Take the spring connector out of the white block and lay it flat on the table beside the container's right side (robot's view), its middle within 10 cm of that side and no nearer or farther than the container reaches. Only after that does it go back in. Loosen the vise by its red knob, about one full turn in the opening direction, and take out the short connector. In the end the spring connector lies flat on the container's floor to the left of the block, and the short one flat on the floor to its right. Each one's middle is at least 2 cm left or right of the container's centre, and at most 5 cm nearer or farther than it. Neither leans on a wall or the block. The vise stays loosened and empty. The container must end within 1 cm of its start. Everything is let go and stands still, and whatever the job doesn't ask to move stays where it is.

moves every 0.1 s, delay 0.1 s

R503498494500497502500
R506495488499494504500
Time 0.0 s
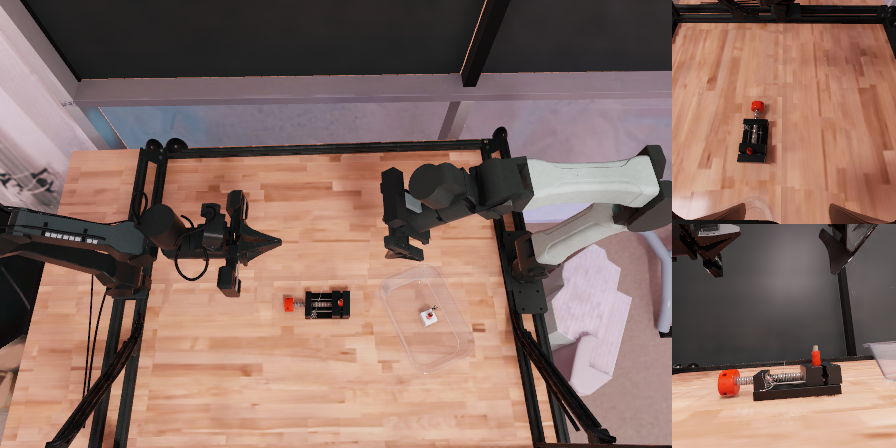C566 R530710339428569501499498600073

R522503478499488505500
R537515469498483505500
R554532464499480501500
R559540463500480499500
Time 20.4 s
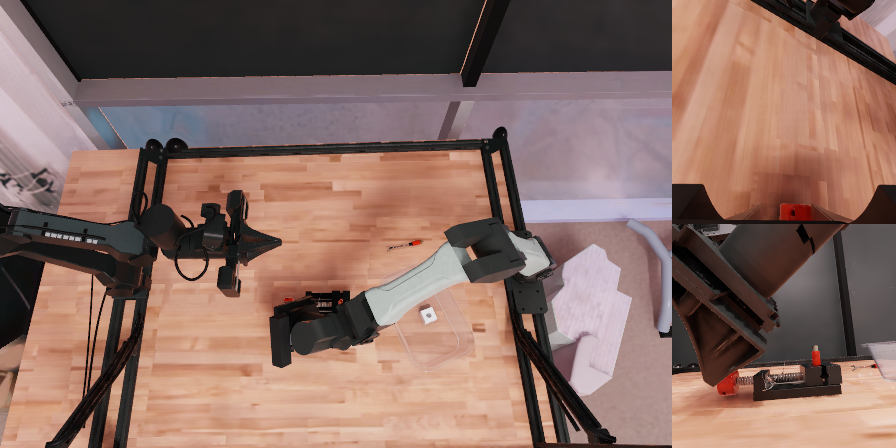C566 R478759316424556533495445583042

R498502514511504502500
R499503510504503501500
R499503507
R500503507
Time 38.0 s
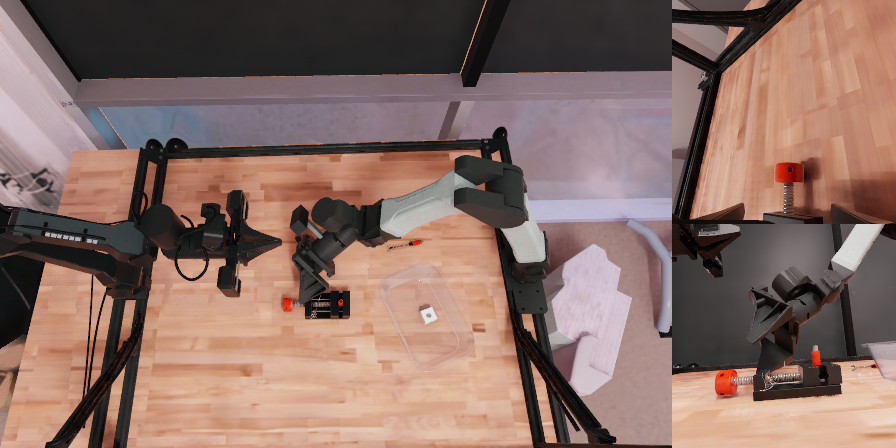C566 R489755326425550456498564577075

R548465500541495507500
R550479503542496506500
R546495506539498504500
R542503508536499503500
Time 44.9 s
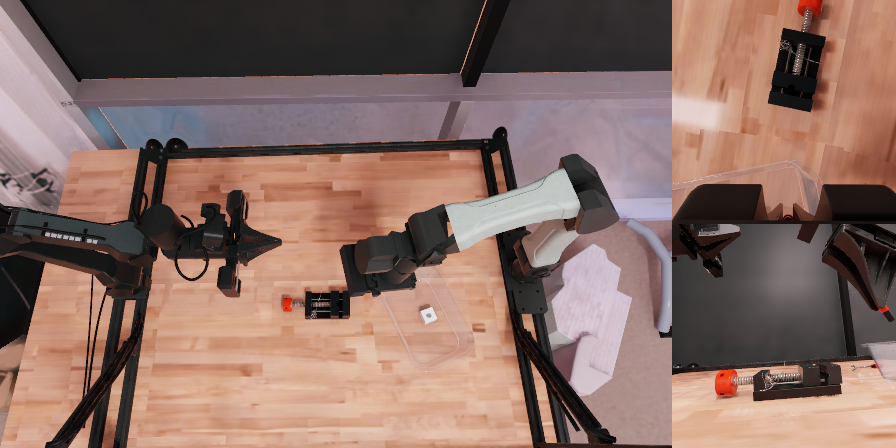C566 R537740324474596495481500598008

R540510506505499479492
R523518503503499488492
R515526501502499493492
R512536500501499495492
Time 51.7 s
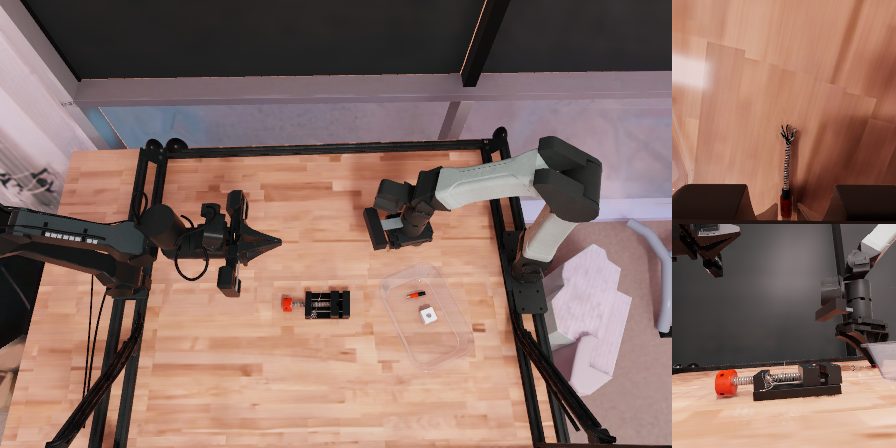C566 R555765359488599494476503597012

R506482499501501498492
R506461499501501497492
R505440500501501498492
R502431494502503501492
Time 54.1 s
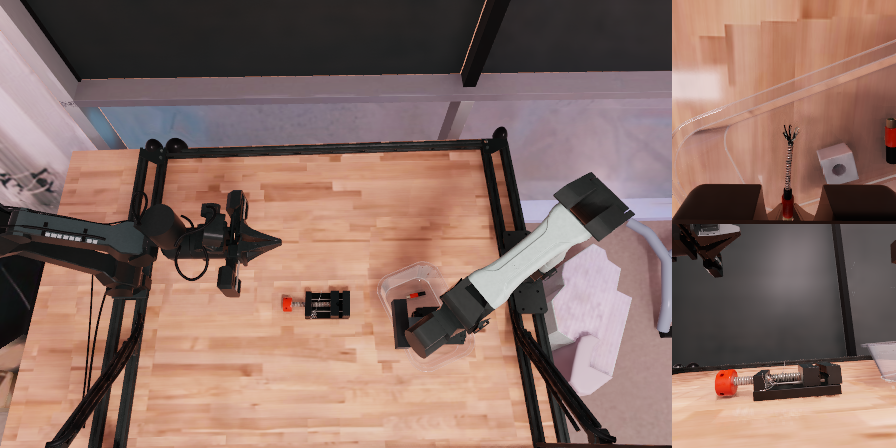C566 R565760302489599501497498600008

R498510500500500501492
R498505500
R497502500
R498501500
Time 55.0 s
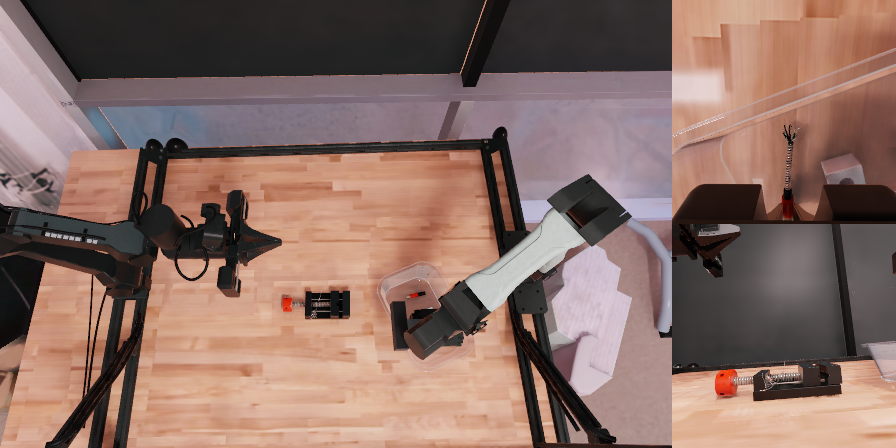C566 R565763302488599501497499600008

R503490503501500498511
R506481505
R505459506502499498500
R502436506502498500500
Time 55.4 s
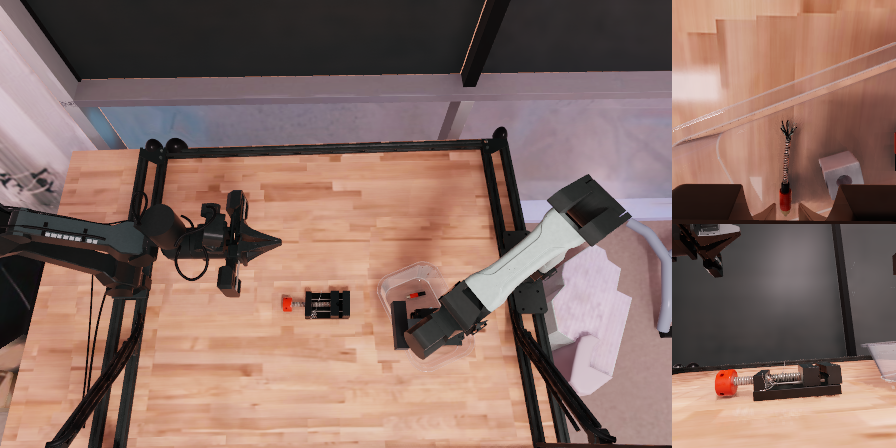C566 R566762303490600502497497600019

R501425513500493508540
R507427524500487514540
R517443532501485514540
R519456532501484513520
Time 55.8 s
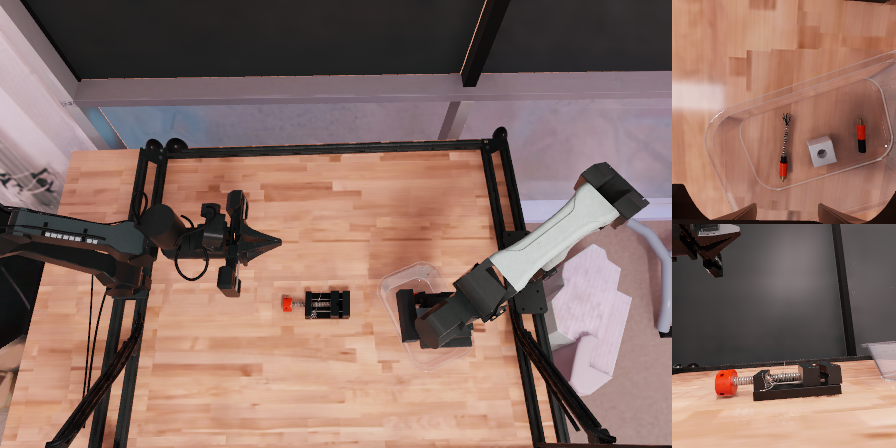C566 R564743304479598499491499600060

R514473522500488508507
R511485516500492504500
R509493511502496500500
R508497509502498499500
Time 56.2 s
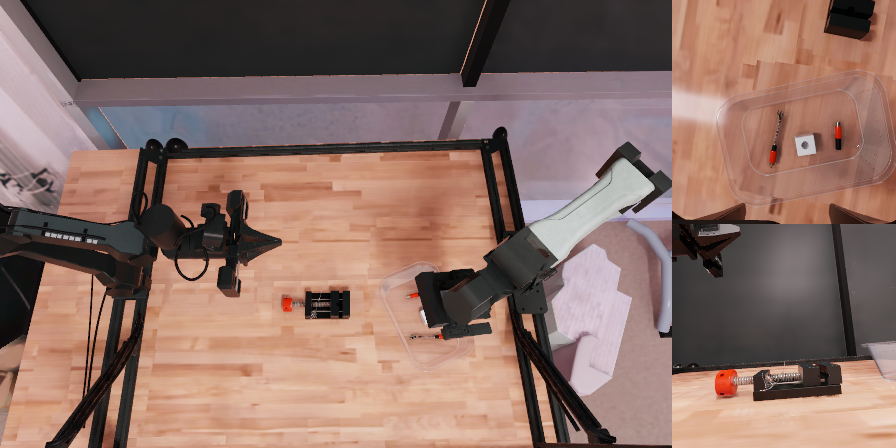C566 R566734308467594494481500598073

R508497508
R508497508
R508496508
R508496508
R507496507
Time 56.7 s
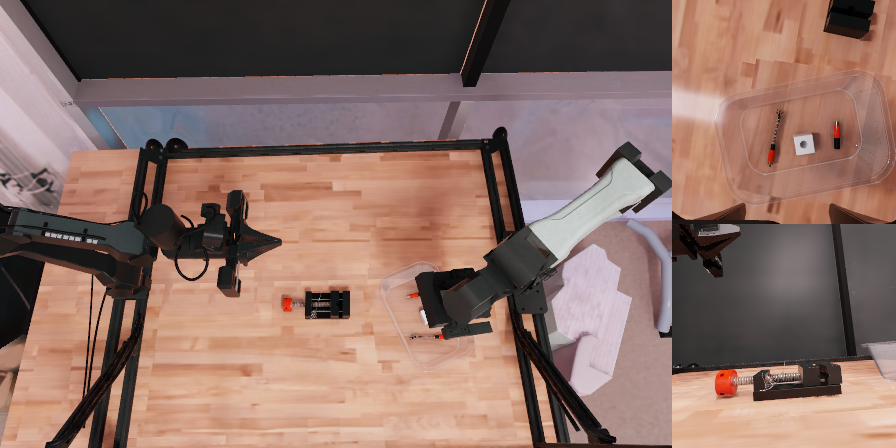C566 R566734309468594494480499598073

R506498506
R503499504
R501500502
hold
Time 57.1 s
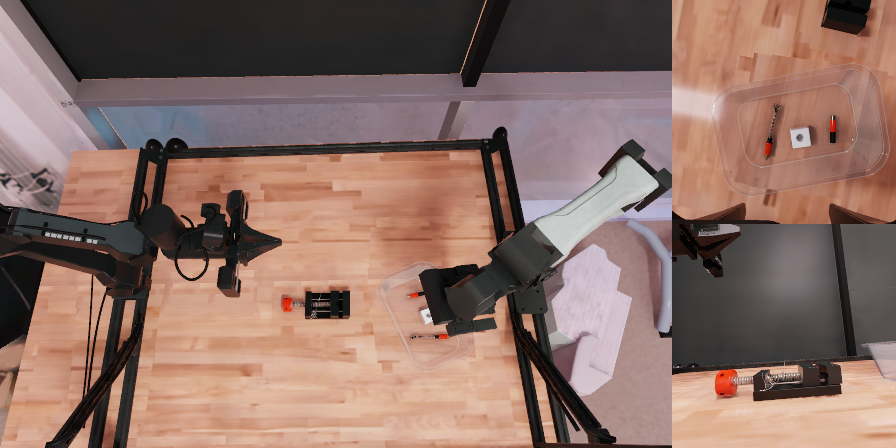C566 R568734311468595495479499598073

hold
hold
hold
hold
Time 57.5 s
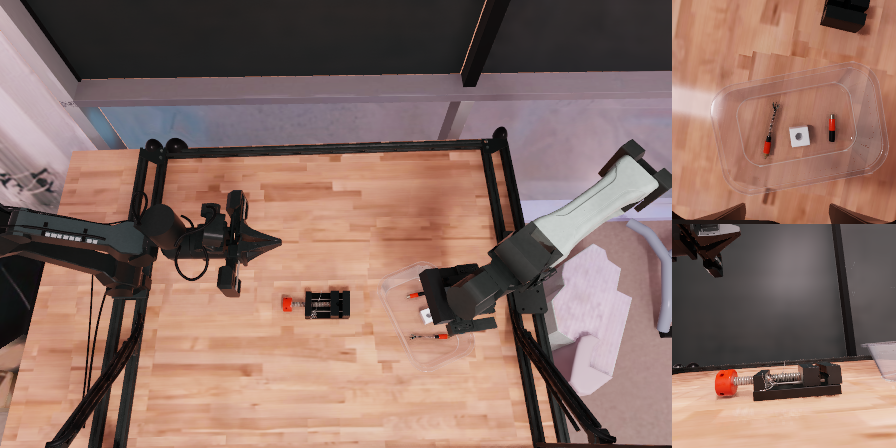C566 R568734311469595495479499598073

hold
hold
hold
hold
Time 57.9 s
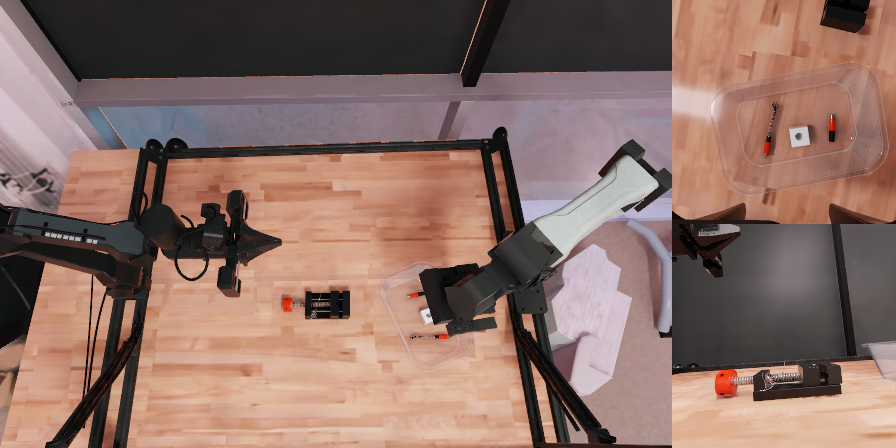C566 R568734311469595495479499598073

hold
hold
hold
hold
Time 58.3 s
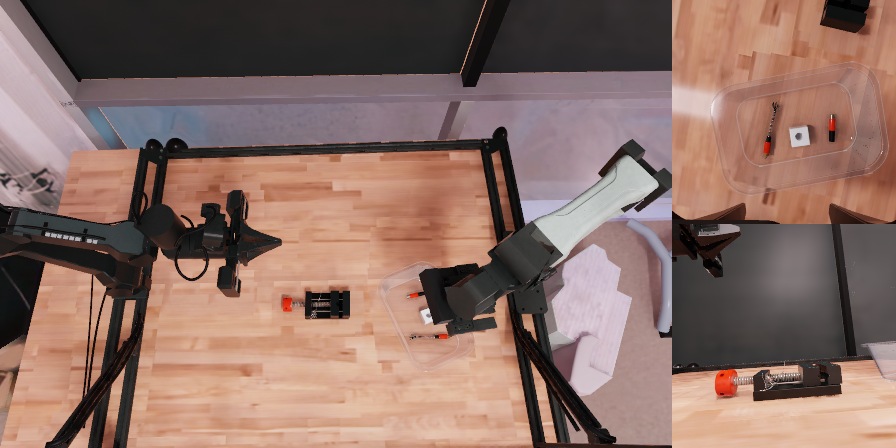C566 R568734311469595495479499598073

done
